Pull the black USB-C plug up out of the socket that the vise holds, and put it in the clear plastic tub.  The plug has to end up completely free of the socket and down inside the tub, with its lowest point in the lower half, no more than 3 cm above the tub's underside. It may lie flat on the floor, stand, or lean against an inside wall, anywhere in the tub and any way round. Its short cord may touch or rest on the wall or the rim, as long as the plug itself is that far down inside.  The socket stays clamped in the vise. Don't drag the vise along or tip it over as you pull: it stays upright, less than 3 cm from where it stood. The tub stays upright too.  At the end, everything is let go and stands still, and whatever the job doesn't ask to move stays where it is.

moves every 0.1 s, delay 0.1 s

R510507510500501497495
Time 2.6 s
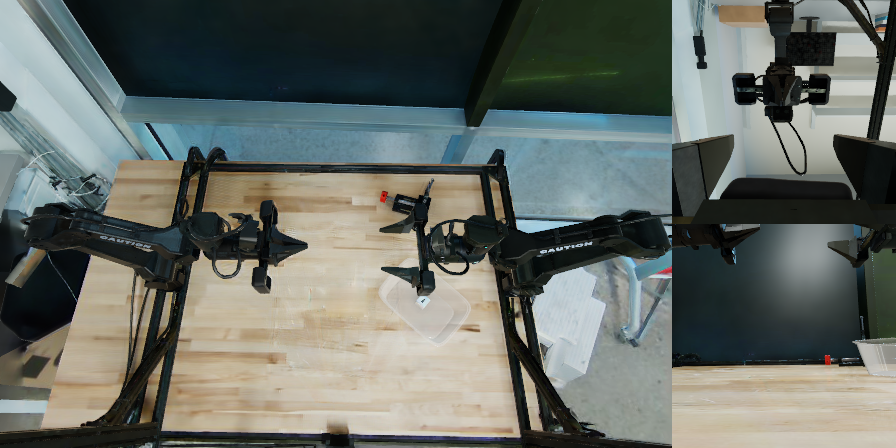C565 R524688323400500503497501400080

R519514519499503494495
R520516520499503494500
R520515519499503494494
R522516522499503493494
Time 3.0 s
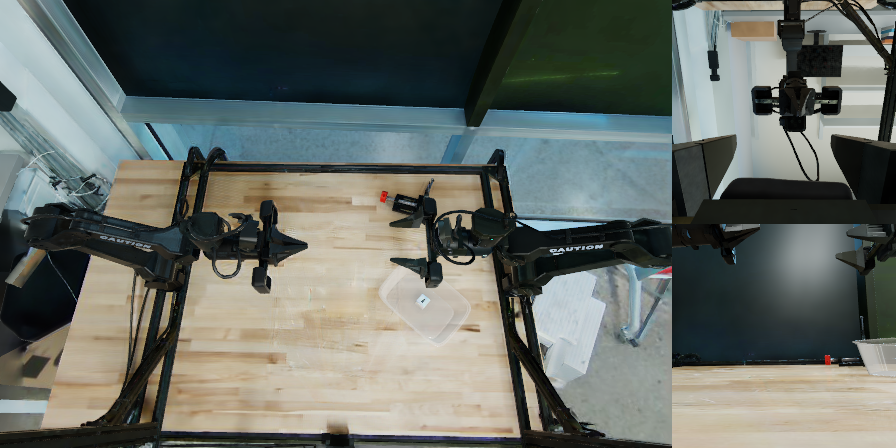C565 R530692330400506507493500400075

R523519523499503492500
R524518524499503492494
R524518523499503493495
R523517523499503493500
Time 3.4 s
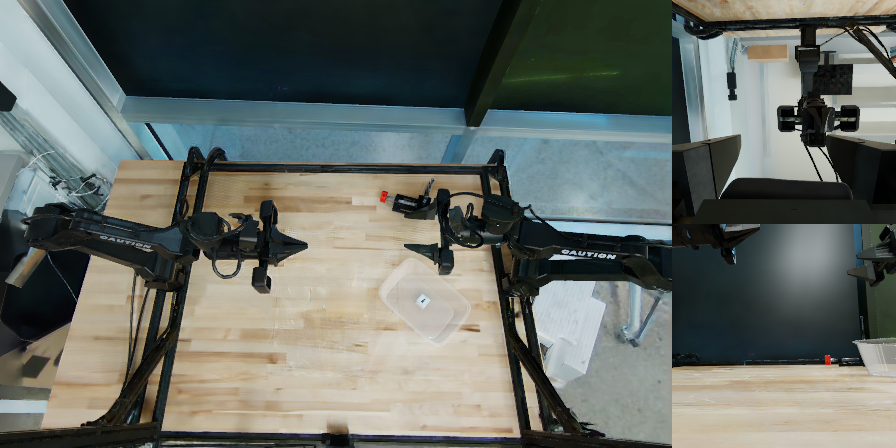C565 R539698338402515510489499401068

R514511514500502495500
R514511514500502495494
R518514519500502495494
R523518523499503493500
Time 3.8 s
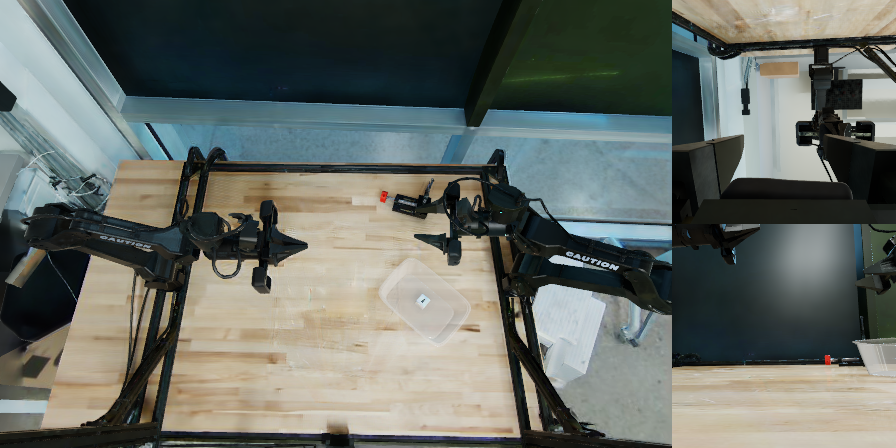C565 R546703345403522514485498401064

R514511513499501496500
R514511513499502496495
R518514519499502494495
R522519524499503492500
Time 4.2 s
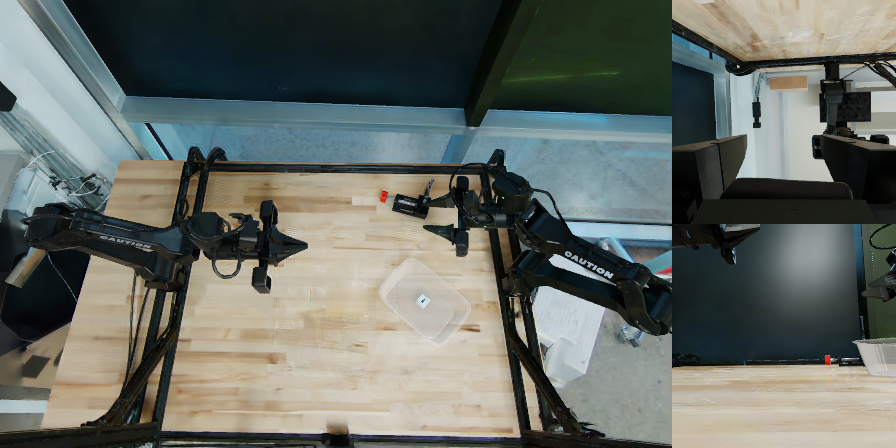C565 R554709353406530517481498402057

R513511514500501496500
R513511514499502496494
R516515520499503494494
R521519525499503493500
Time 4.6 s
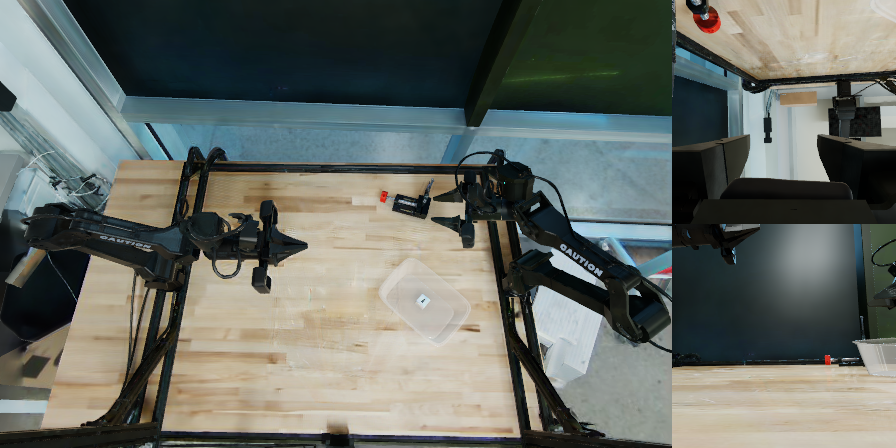C565 R561714361409537520478498403052

R520520525499503493495
R518520525499503493495
R515519522500502493500
R510513515500502495500
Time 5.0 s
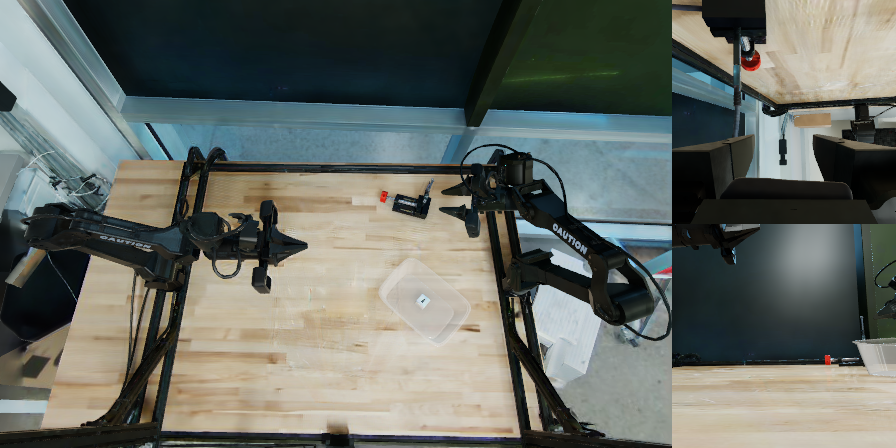C565 R569722370414546523473499404046

R504511512500501497494
R500512512499501498495
R499511512
R499509509500501498500
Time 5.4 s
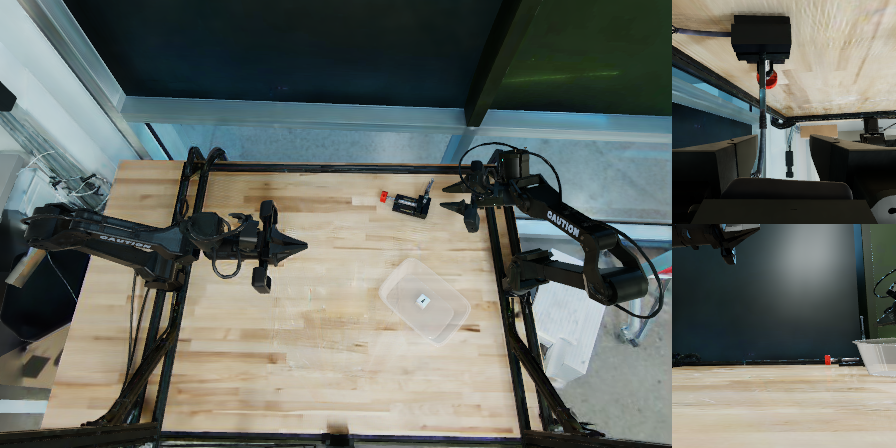C565 R570727375417550524472499404041

R499507508
R499506506
R499505505
R500505504500500499500
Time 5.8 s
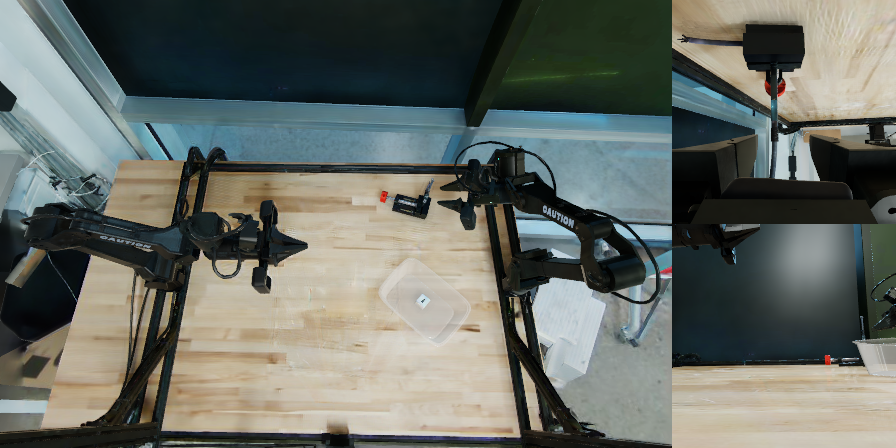C565 R570730378418551525471500404041

R500504504
R500504505500500499500
R499504504
R500502502
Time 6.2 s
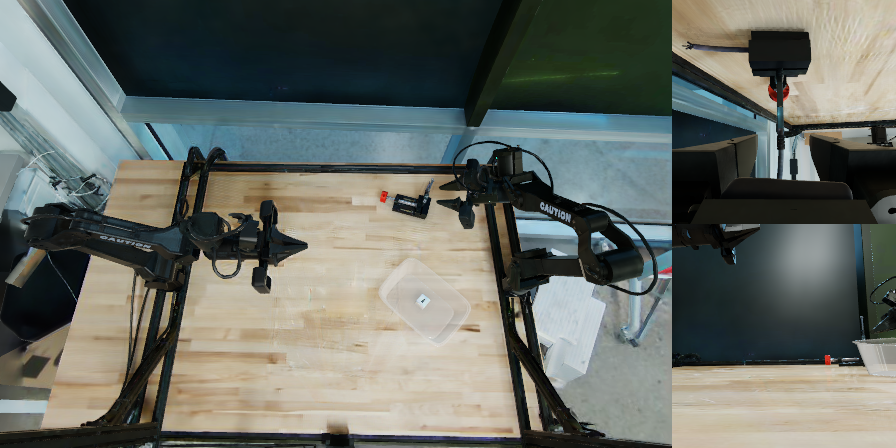C565 R570732380418552525471500404041

hold
hold
hold
R493505502500500500494
R488508504500501500494
